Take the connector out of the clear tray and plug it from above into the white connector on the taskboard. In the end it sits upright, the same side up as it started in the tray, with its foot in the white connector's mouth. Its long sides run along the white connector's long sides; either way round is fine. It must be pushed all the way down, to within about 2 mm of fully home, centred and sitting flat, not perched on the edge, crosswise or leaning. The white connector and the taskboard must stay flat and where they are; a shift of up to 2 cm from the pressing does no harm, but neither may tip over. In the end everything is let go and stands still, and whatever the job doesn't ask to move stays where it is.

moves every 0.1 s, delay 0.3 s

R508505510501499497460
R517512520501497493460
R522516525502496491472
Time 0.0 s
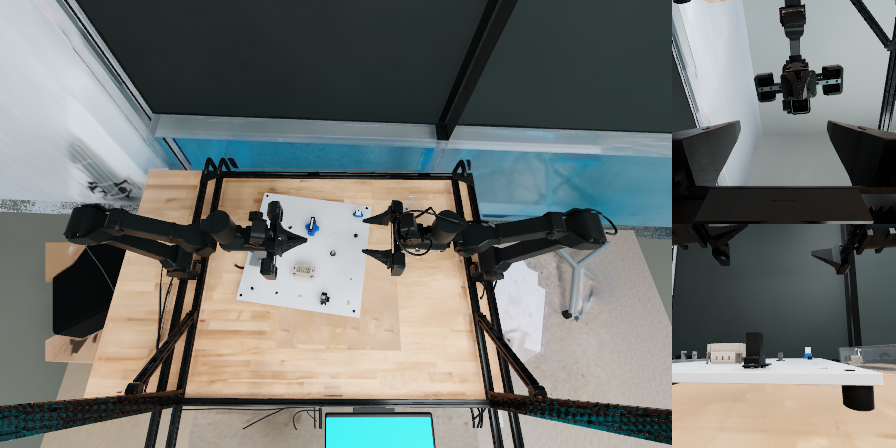C565 R519687331400503505495491401080

R522516525502496491492
R521515523502496492500
R521515523502496492500
R522517524502496491500
R521517523502497492500
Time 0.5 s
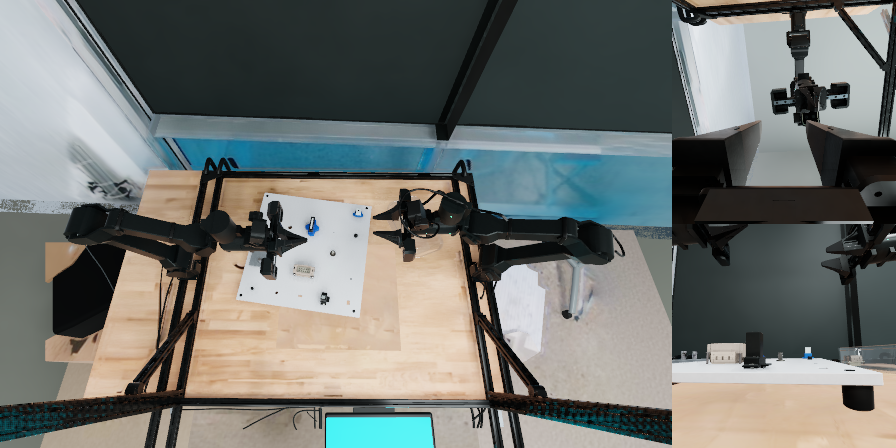C565 R529692343401516500499494400040

R521516523502497492500
R521516523502496492500
R520516523502496492500
R520518523502496492500
R520519523502496492500
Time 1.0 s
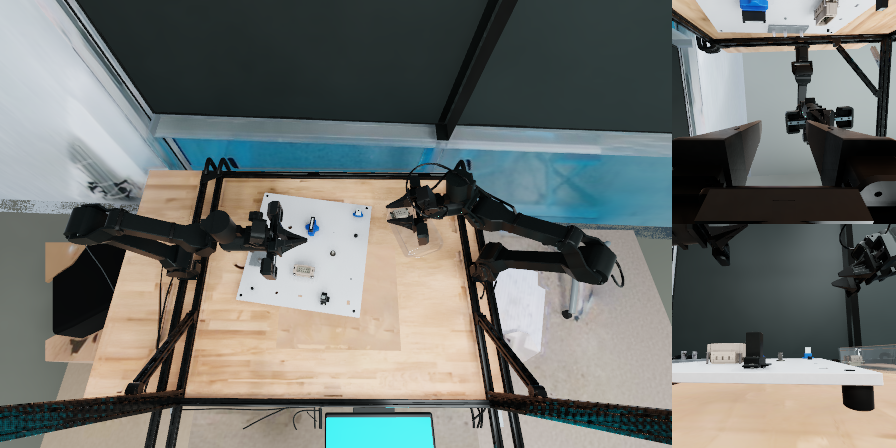C565 R539700355405530495504496400040

R520519523502497492500
R519520521502496492500
R519522522502496491500
R518522521502496492500
R517523520502496492500
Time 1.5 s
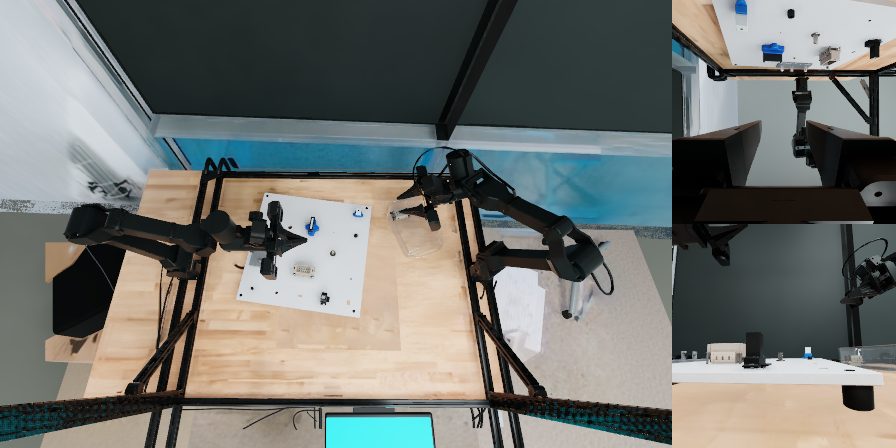C565 R549709366410543490511498401040

R517526519502496492500
R516525518502497492500
R515527516501497492500
R511526514502497493500
R509524510501498494500
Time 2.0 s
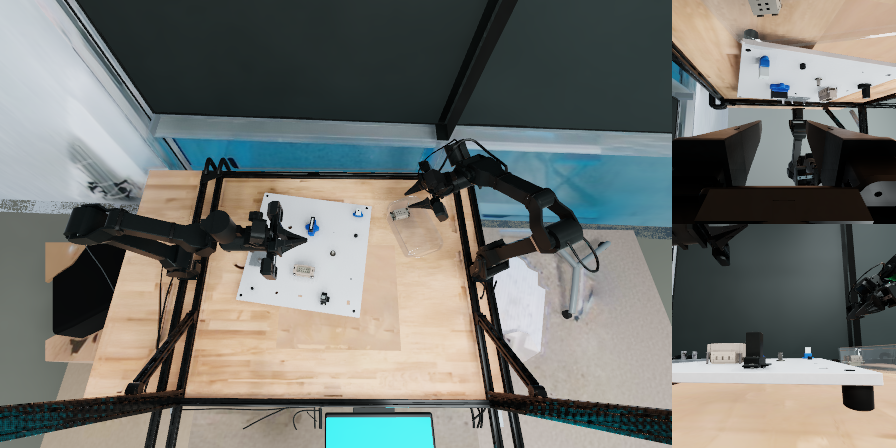C565 R559721375418556485518500402040

R507519508501498495500
R505512505500499497500
R503511502501499497500
R502511501501499497500
R501511501
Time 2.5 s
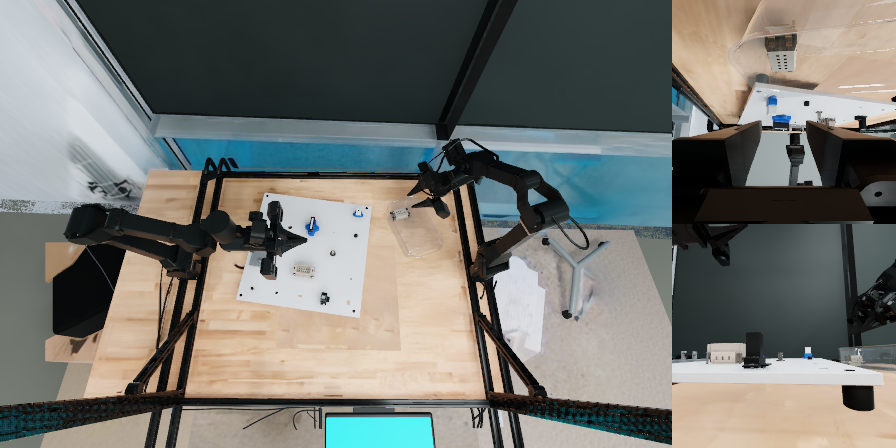C565 R563731380425563483522500403040

R501509500500499498500
R501507500
R501507501500499498500
R501507500
R501507501500500498500
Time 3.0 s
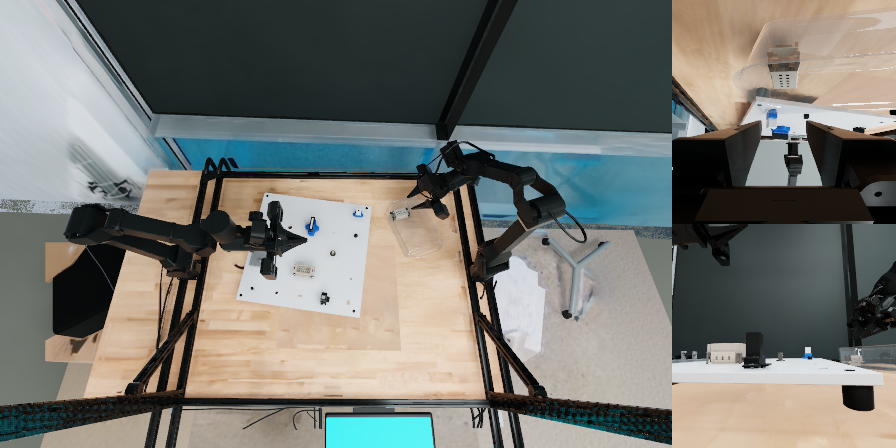C565 R563735380427566482524500403040

R501505500
R501503500
hold
hold
hold
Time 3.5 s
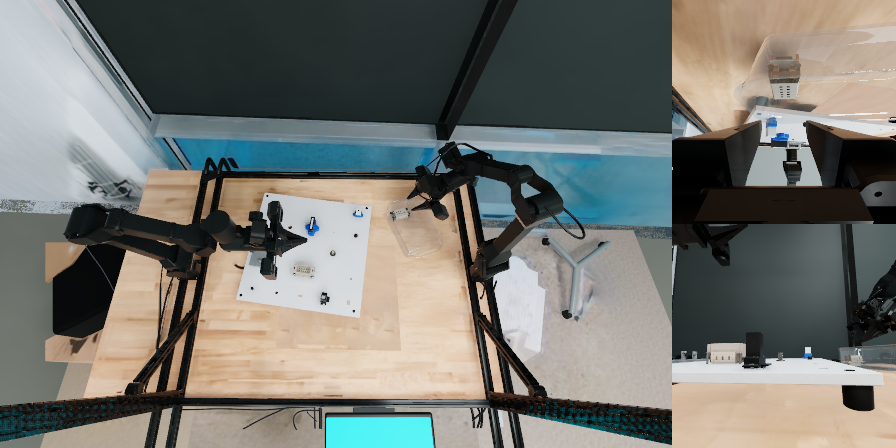C565 R564738381429568482524499403040

hold
R496507498
R492513496
R490517496
R492516498
R494512498
R495510498
R495508498
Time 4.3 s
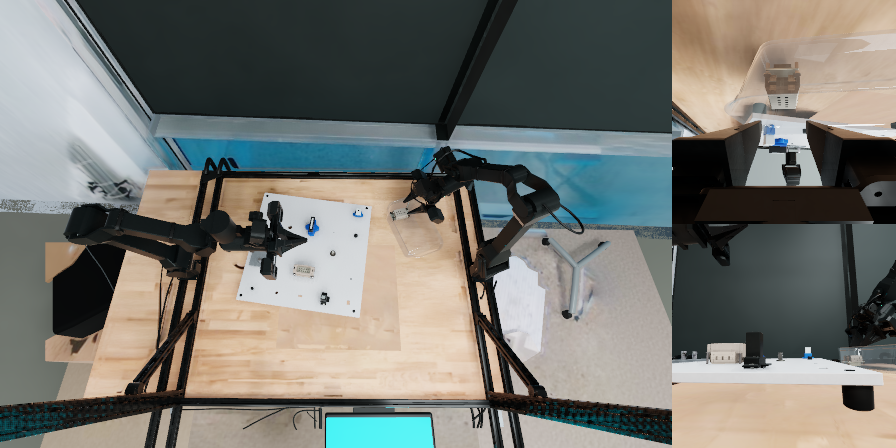C565 R561743380429568482524500403040

R496508499
R496506499
R499504499
R499504499
R498505499
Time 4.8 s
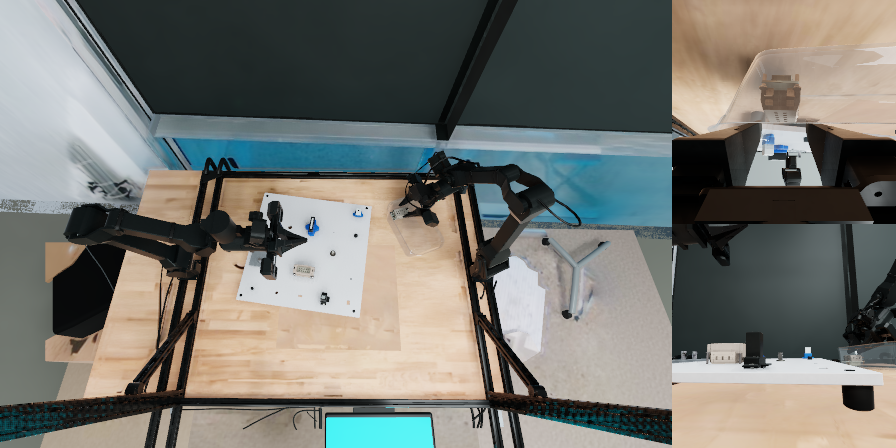C565 R558747379429568482524500403040

R497506499
R498506499
R499504498499499500460
R500502499499499500460
R501501499499500500466
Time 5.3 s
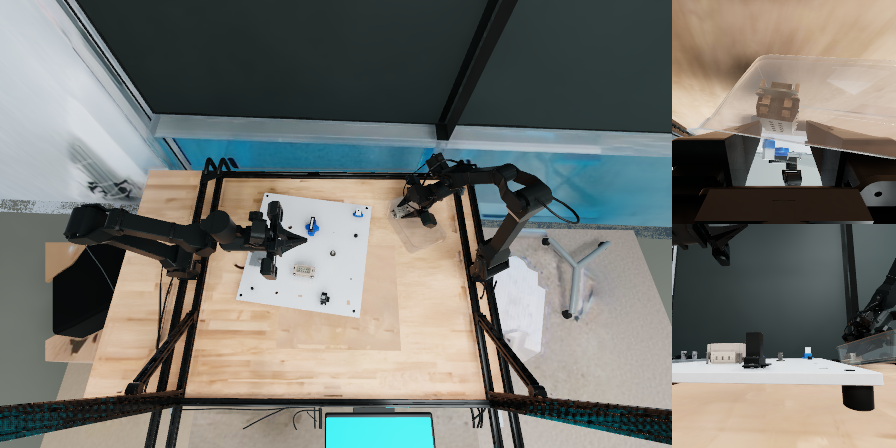C565 R557749379428568482524500403040

R501501500500501500466
R500500500500500500466
hold
R501502499
hold
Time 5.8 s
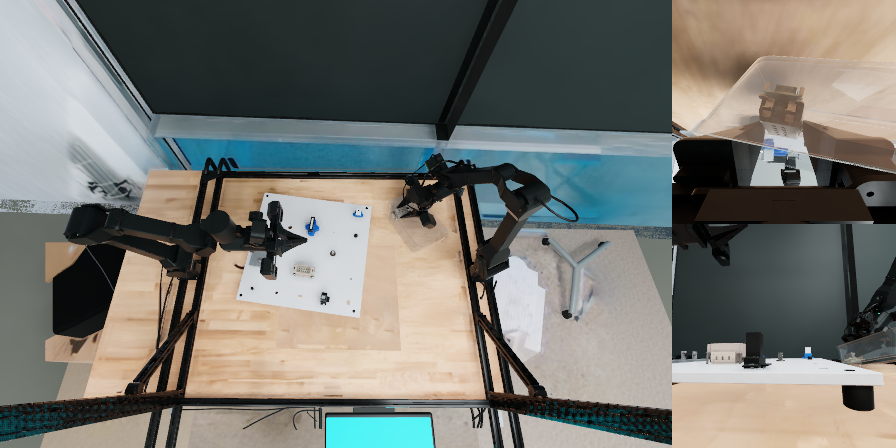C565 R557749379428567482525500403034

hold
hold
hold
hold
R500482500
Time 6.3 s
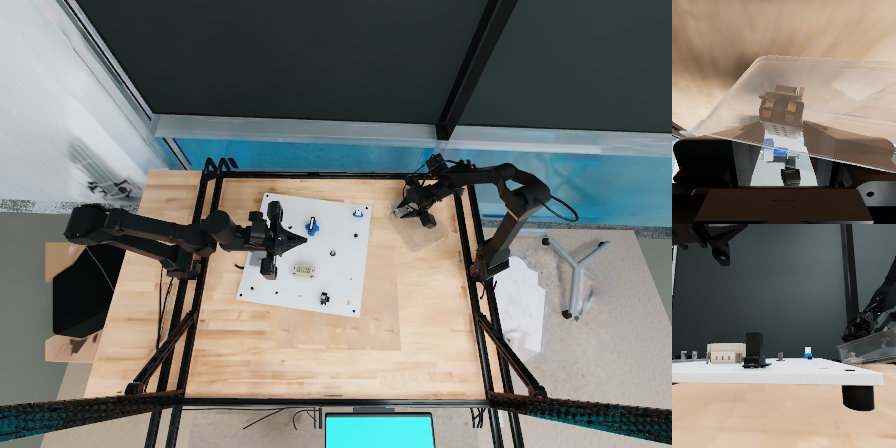C565 R557749379428567481525500403034

R500465500
R490454495
R481453489
R474465485501502501490
R472476483500504501490
R472483483500505501490
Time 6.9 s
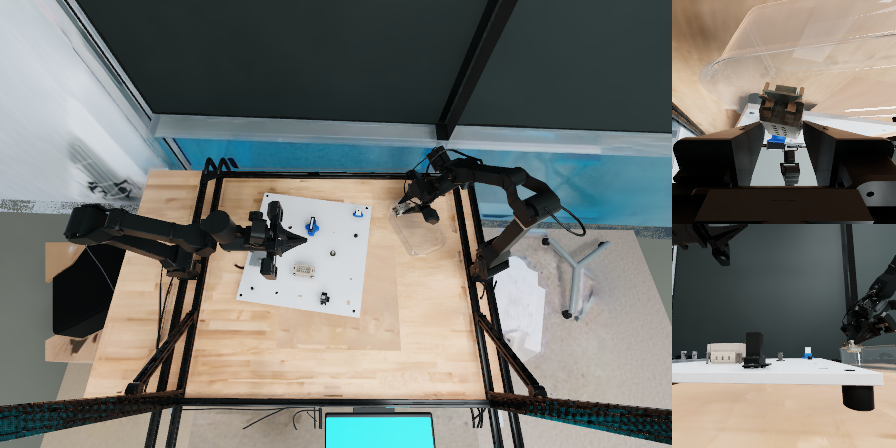C565 R554735376429568481525499403034

R471486482500505501490
R470489481500505501490
R470491481500504501490
R470492481500505501490
R470493480500505501490
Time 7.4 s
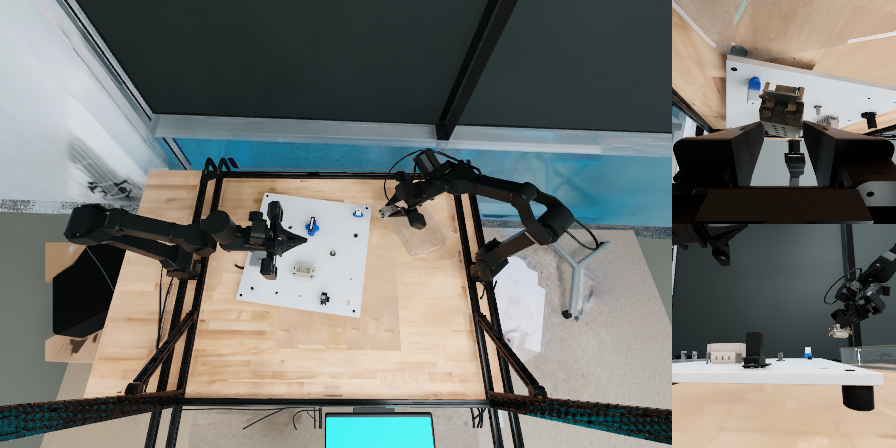C565 R540728367428568486517499402034

R470493481500505501490
R469495480500505501490
R469495480500505501490
R469495480500504502490
R469495480500505502490
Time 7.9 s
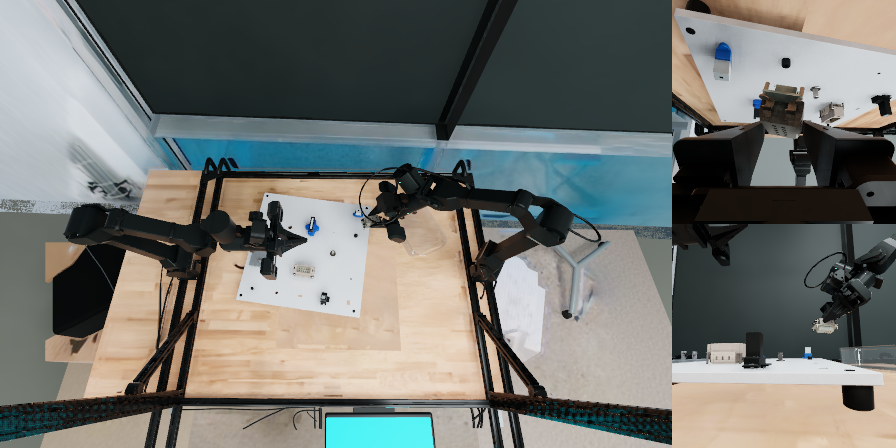C565 R526726358428569493509499400034

R469497480499505501490
R469497480499505501490
R469497481500505502490
R468499480500505502490
R469499480500505502490
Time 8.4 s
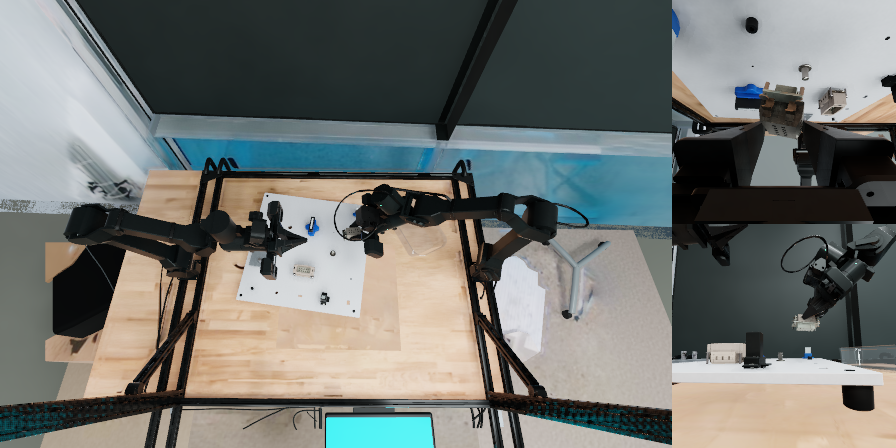C565 R511726348427569499500499400034

R469500480499504501490
R469500480499504501490
R469499481499505501490
R470500481500505501490
R472500482500504502490
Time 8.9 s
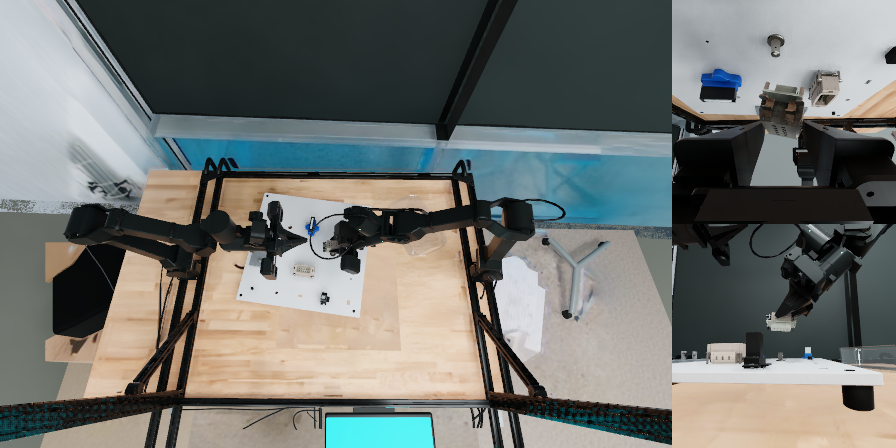C565 R496728338427568505493499400034

R477501484500503501490
R482500488
R487498493500501502490
R490499493
R490499493
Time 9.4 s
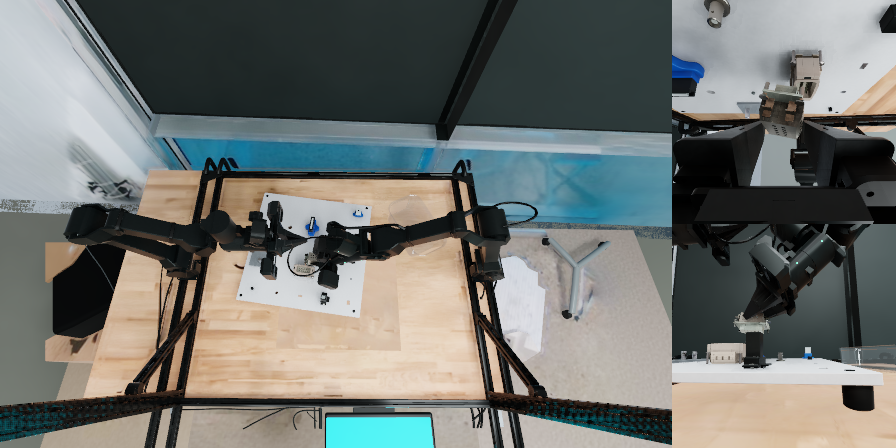C565 R484730330428568510486500401034

R490497494
R492498495
R493498496
R494498496
R494497496
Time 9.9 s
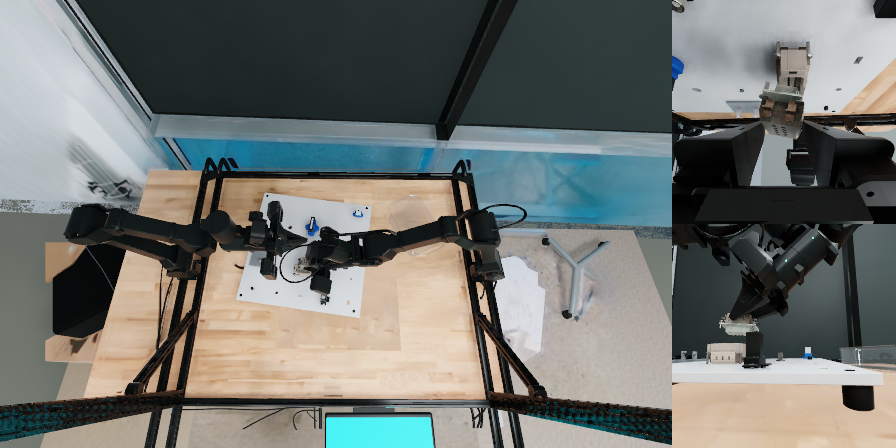C565 R480732327427568511486500401034

R493498495
R494497497
R497497499
R498497500
R499497499
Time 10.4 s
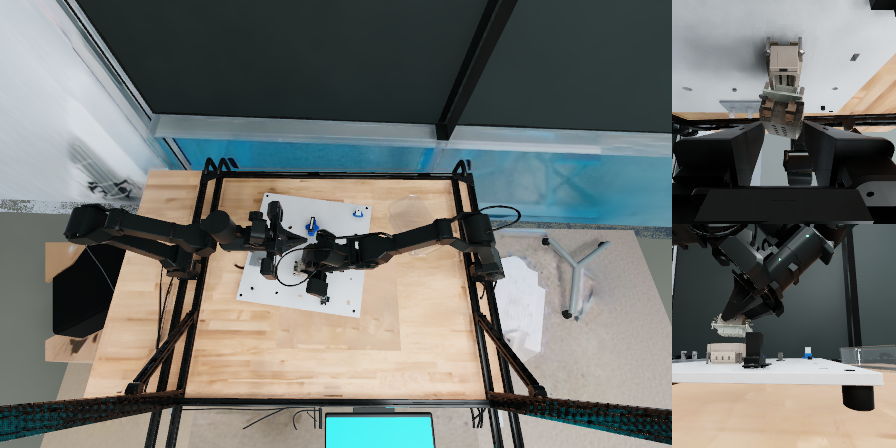C565 R478732326427568511486500401034

R499496499
R499497499
R499498499
R499497500
R499498500
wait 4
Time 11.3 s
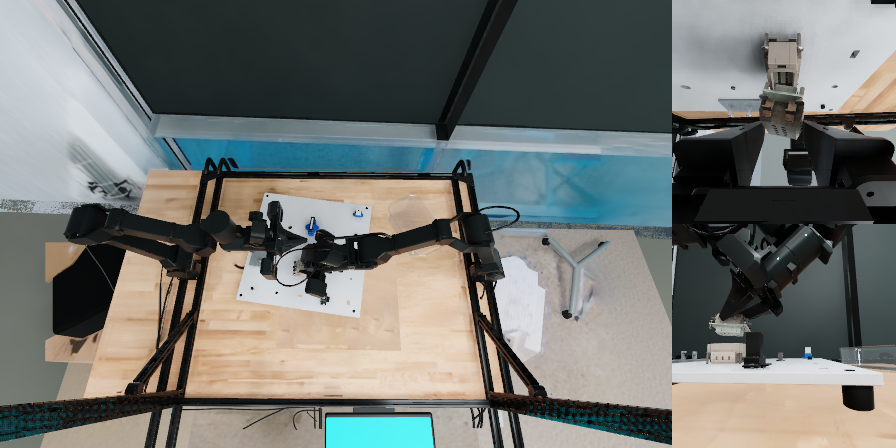C565 R477732326427567511486500401034

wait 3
R499502501506502498490
R498503501512504497490
R497504502512504497490
R498506502509503498490
R499506503508503498490
R499505501506502498490
R499502501503501499490
hold
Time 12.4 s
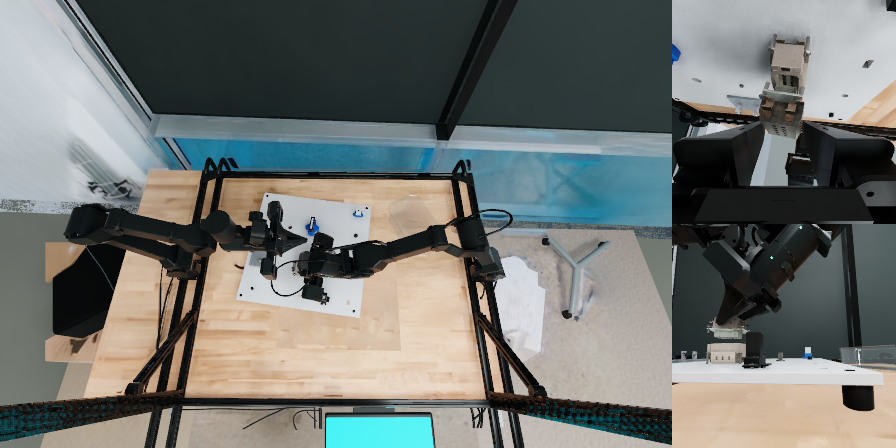C565 R476734326430567525481517403034

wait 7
R500501501
R500503500
R500505500
R499505499
R499507499
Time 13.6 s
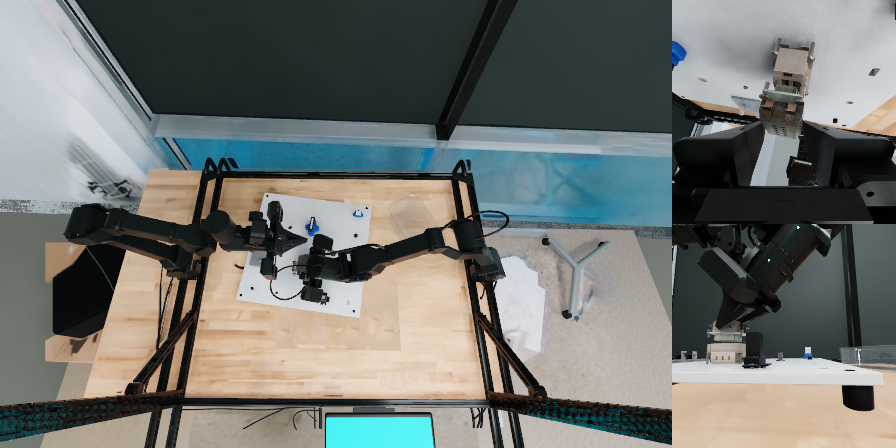C565 R476735326431567528481520404034

R500506500
R500506500
R500506501
R499503499
R500504500
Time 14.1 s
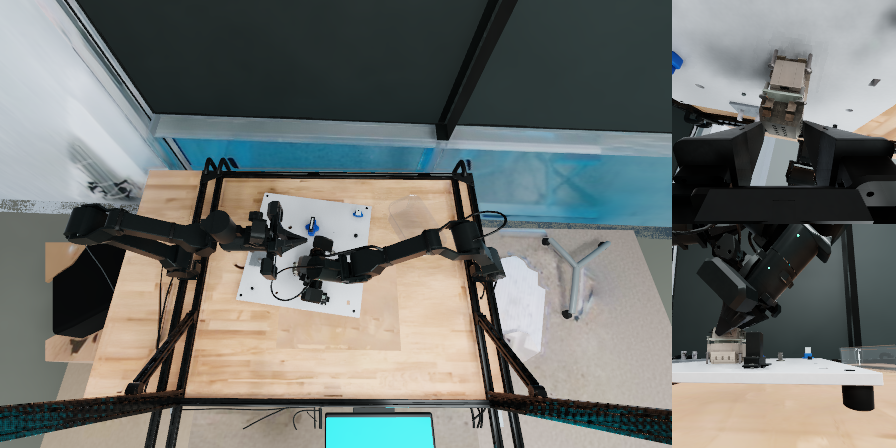C565 R476738326431567528481520404034

R500505499
R500504499
R501505499
R501504500
R501505500
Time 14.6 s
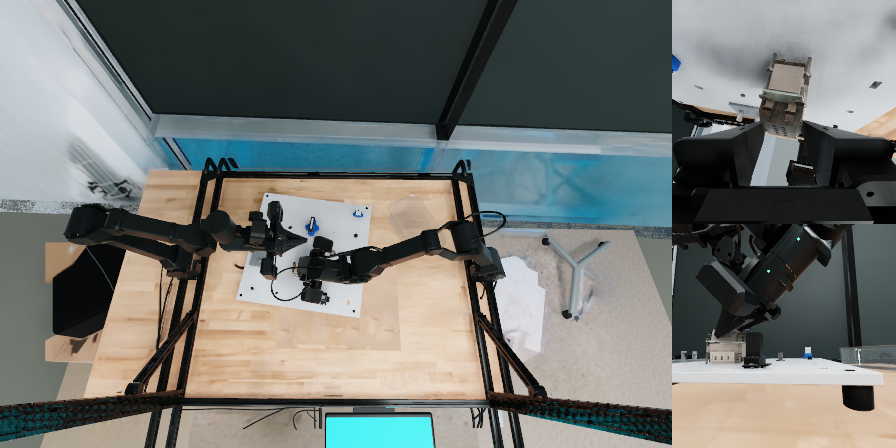C565 R476738326430566528480520404034

R501504499
R501504500
R501503500
R501502499
R500503500
R500503500
R501502500
R501502500
R501502500
R501502500
R500502499
R501502499
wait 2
R501499500
R501498500
R501499500500499499514
R500499500500499500514
R500500499500500500513
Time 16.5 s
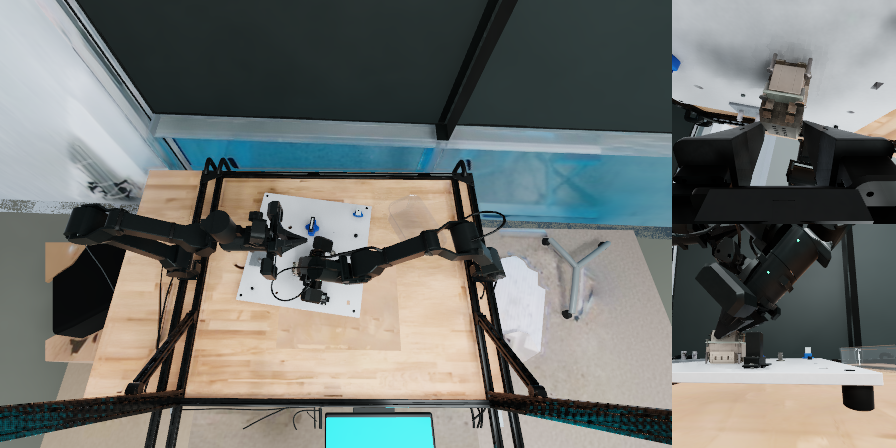C565 R476739326430566528480520404034

R499496499
R498495500
R498495500
R499496500
R508491497500500501532
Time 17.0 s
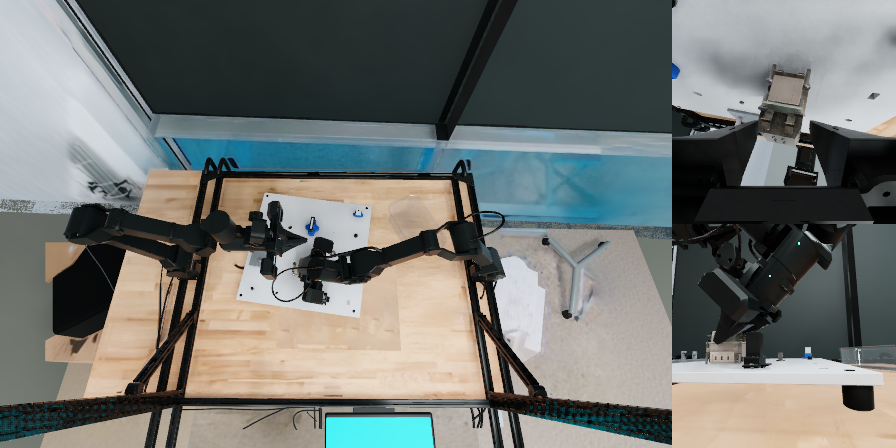C565 R476740326432568527482520404047

R516485495500500500532
R525480493500500500521
R529476492
R532475493
R532475494
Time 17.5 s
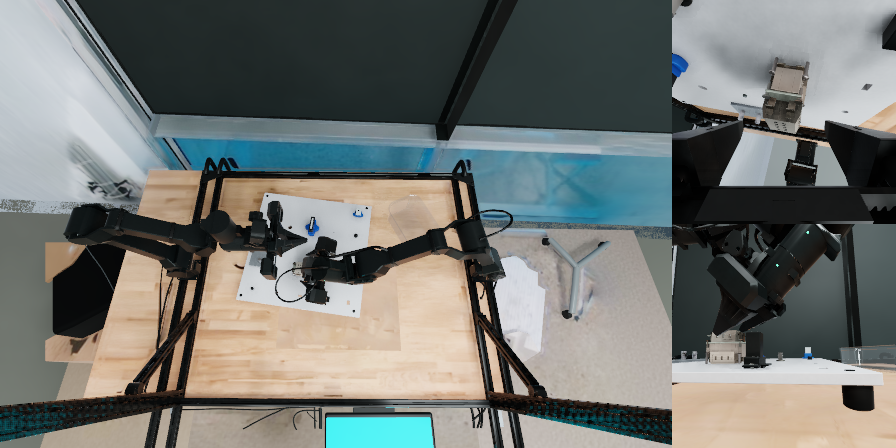C565 R482734324431567527482520404078

R528480495
R522484497
R512492499
R504498500
hold
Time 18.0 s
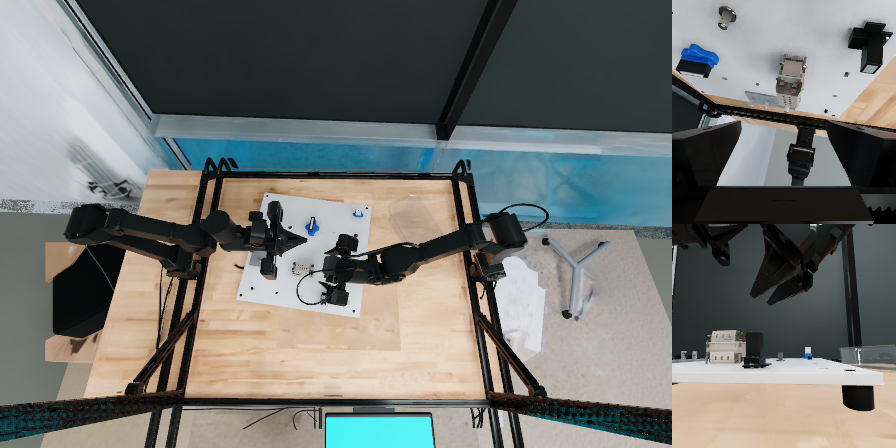C565 R495723322430566527482520404079

hold
hold
hold
hold
hold
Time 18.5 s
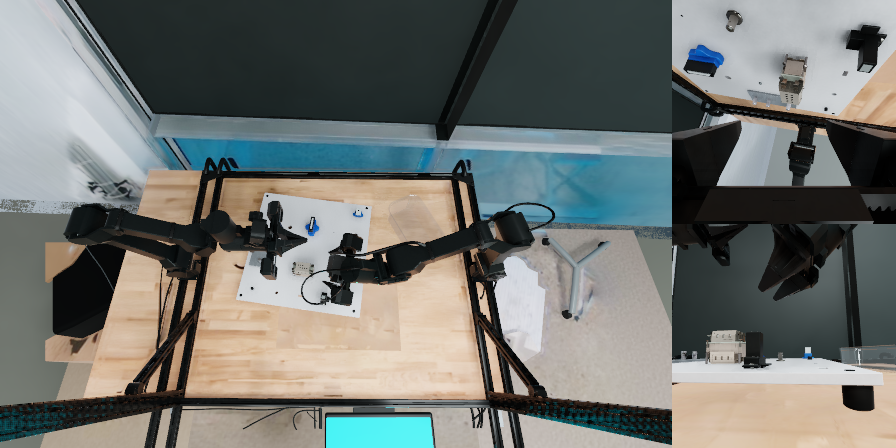C565 R496722322430566528481520404079

hold
hold
hold
hold
hold
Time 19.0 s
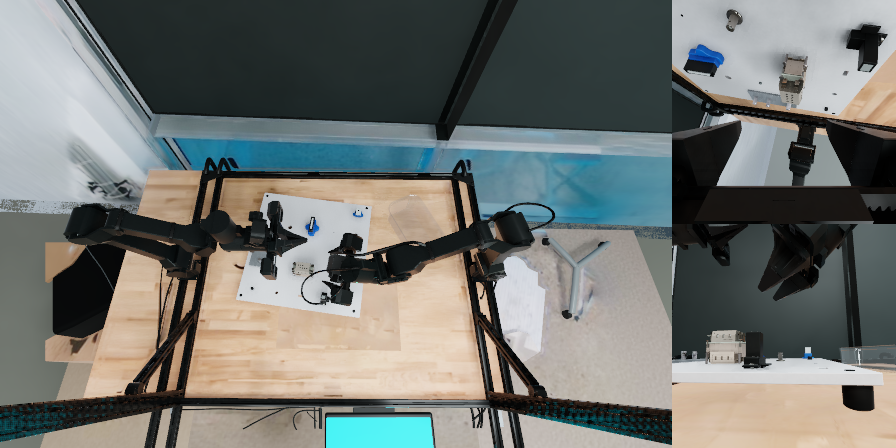C565 R496722322430566528481520404079

hold
hold
hold
hold
hold
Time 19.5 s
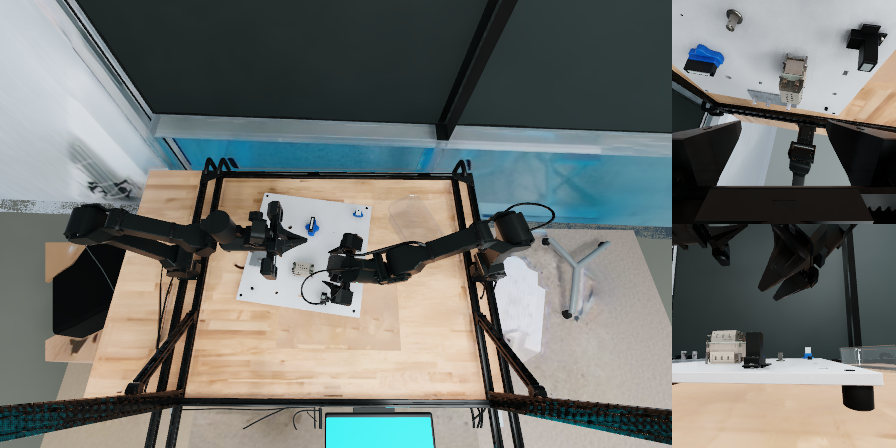C565 R496722322430566528481520404079

done
